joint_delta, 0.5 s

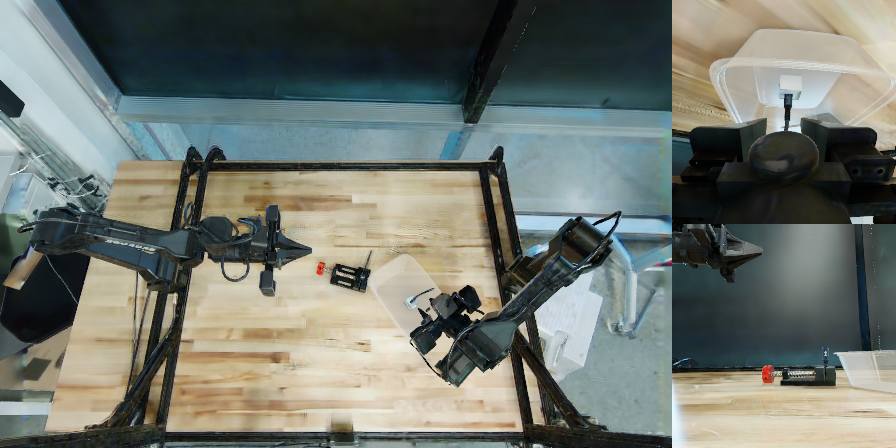R joints 44 95 54 -57 44 99, 254 82 79, 41 -57 -71, 78 62 -4, 35. Camera 478 295 1040, 0 -41 -91, -100 0 0

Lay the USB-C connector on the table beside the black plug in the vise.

R465513473576507448499
